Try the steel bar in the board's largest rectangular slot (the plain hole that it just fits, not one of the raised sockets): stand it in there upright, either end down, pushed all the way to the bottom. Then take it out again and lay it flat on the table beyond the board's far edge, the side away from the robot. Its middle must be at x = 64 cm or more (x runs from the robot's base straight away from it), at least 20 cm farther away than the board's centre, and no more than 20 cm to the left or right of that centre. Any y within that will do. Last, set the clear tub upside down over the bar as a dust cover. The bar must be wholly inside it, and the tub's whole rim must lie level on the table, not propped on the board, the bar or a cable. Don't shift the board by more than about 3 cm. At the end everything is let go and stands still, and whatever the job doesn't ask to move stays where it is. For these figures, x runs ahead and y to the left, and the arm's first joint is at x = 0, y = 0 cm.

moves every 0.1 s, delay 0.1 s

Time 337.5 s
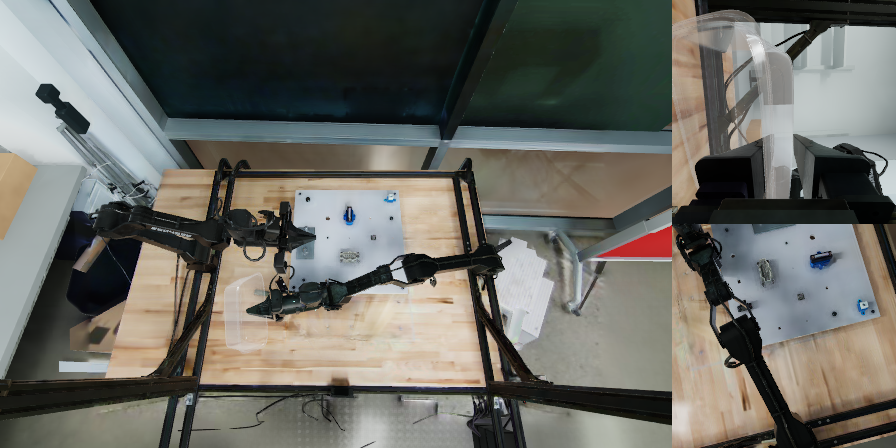C565 R433729286403490480510401502019

R506520502503500486520
R507517502503500487514
R508516501503500487524
R507508500502500488517
R508509501502500487527
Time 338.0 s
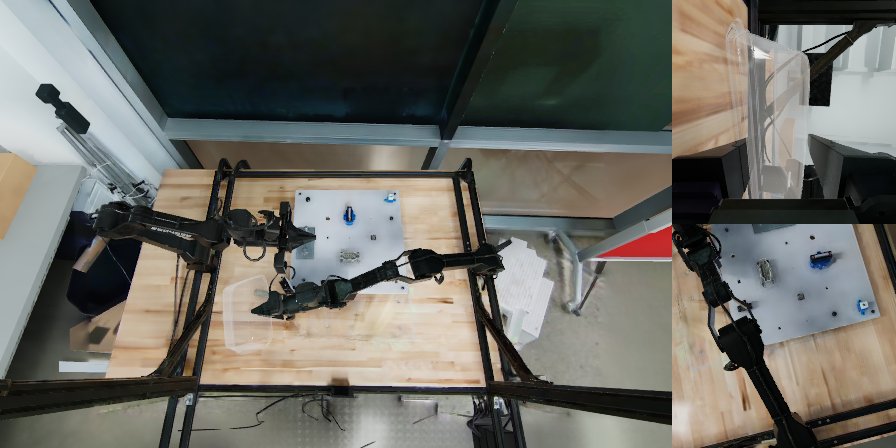C565 R437737286403514480487401497050

R509508501502500487518
R505512501503499486517
R501514501503500484508
R499515499504500483500
R499515499504500484500
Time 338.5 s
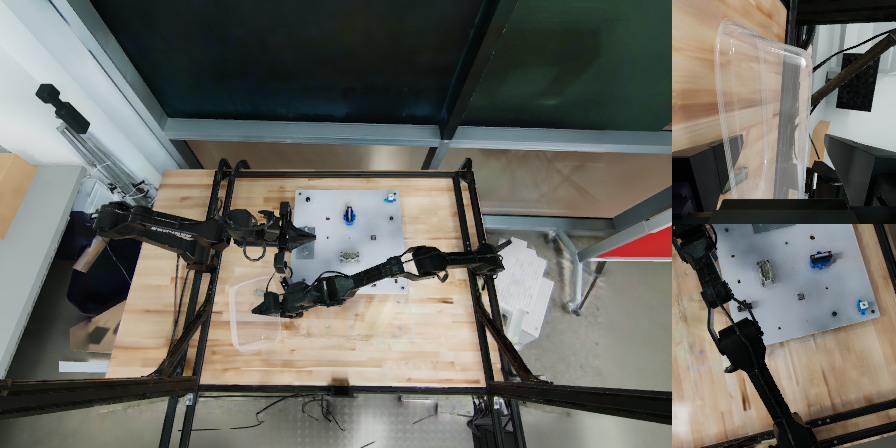C565 R439743287410538481463408493078

R499510499502500490500
R503507500501500493500
R505505502501500495500
R507505501501500495500
R506503501501500496500
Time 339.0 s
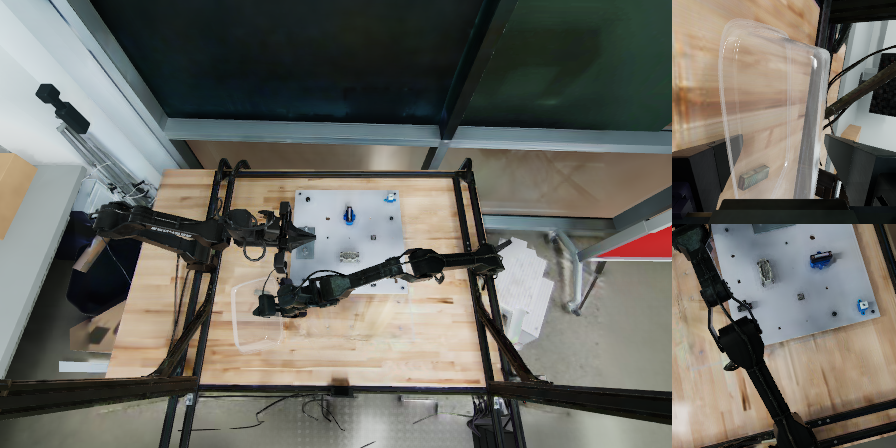C565 R441748287417553482448415490078

R505503500501500496500
R505502500501500496500
R505502501500500497500
R503502500
hold
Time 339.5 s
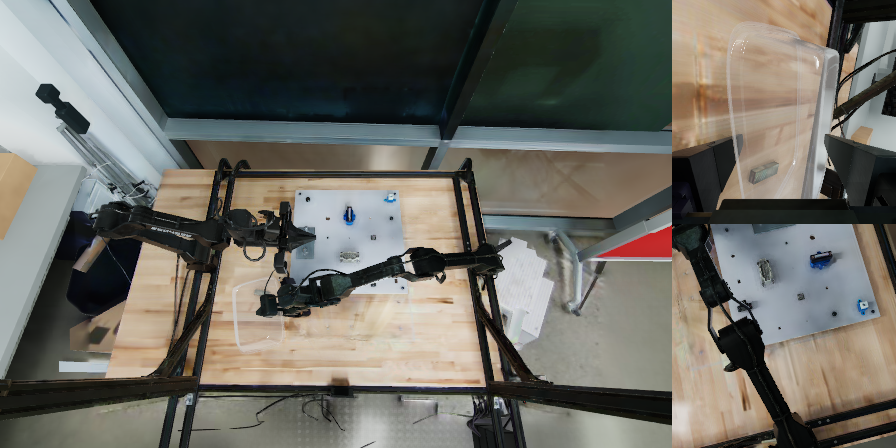C565 R444749288420558483443418489078

hold
hold
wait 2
R506502501501500496500
R512504501502499494500
R518502501501500496500
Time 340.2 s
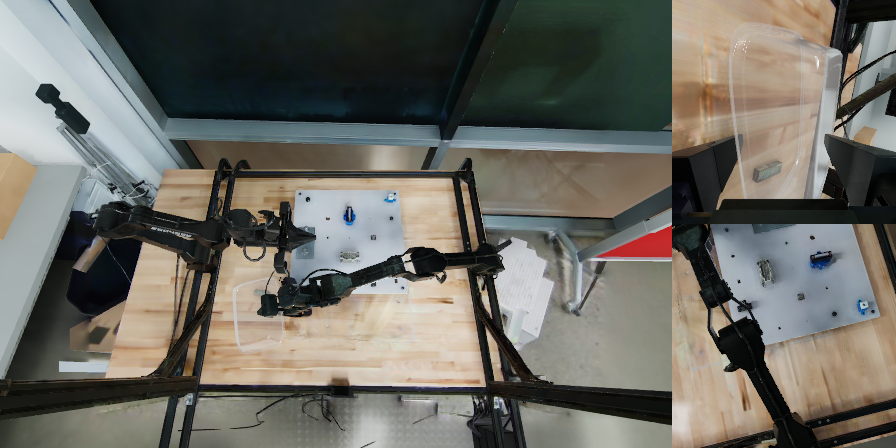C565 R445750288422560483441420489078

R520502500
R523501501
R524497501
R529495498
R533491494499500502500
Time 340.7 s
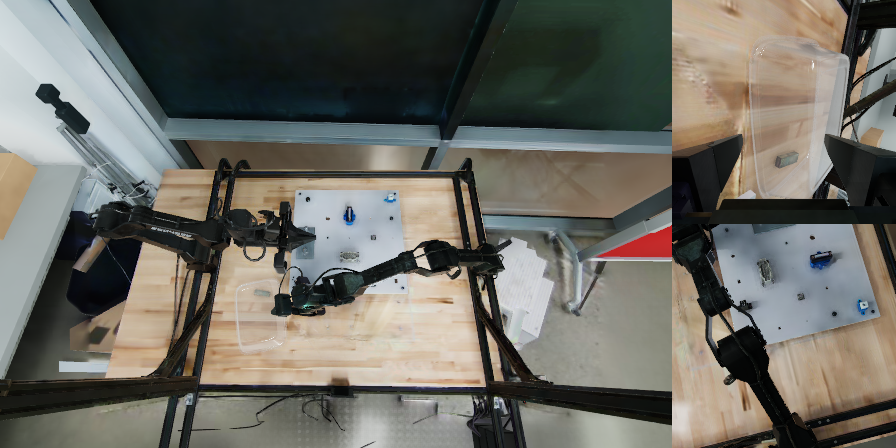C565 R457750288423562484439422488079

R522493496
R525483495499500503500
R534470493499500504500
R542462490499500506500
R542462491499500506500
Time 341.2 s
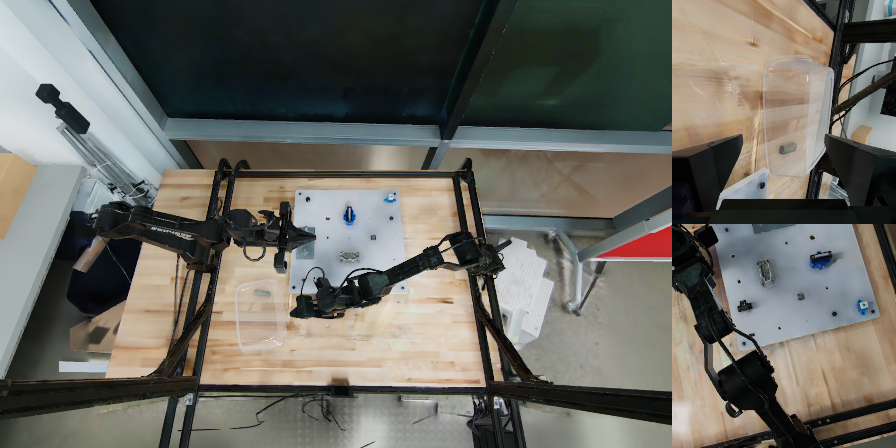C565 R472740285420558483443418489079

R525478496499500503500
R508494498
hold
hold
hold
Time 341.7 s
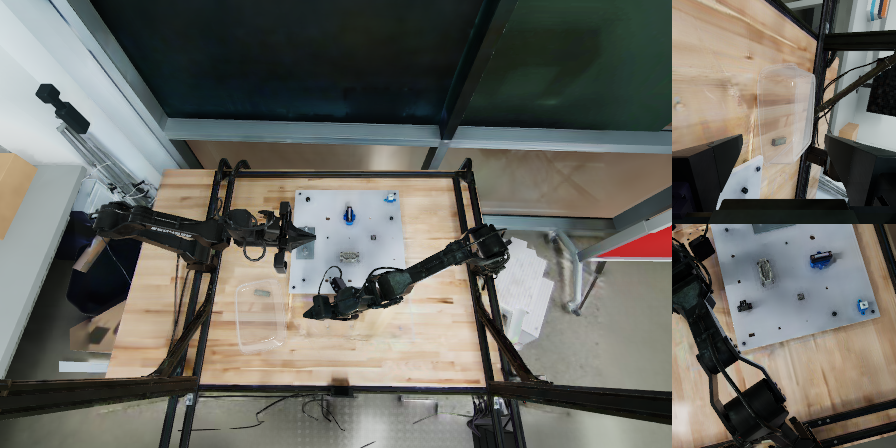C565 R480731283418554482447416490079

hold
hold
hold
hold
hold
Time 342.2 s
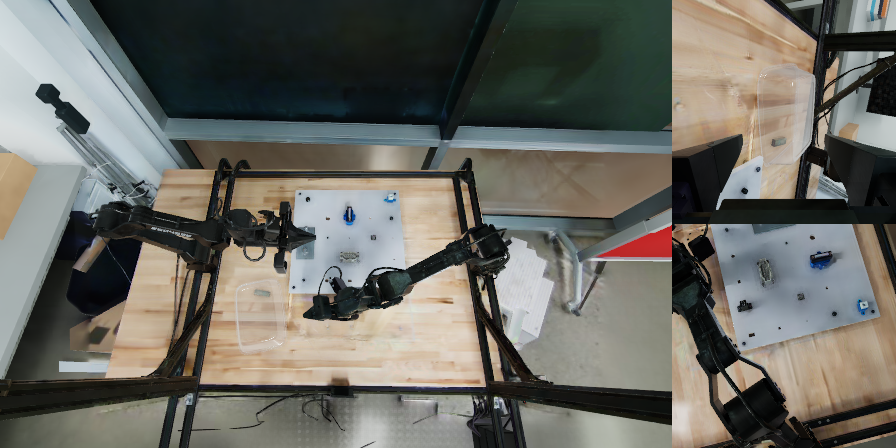C565 R480732283418554482447416490079

hold
hold
hold
hold
hold
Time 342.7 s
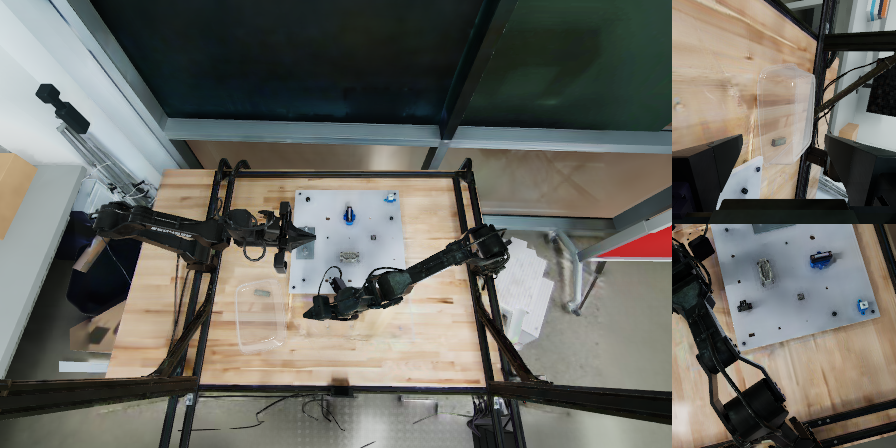C565 R480731283418554482447416490079

done
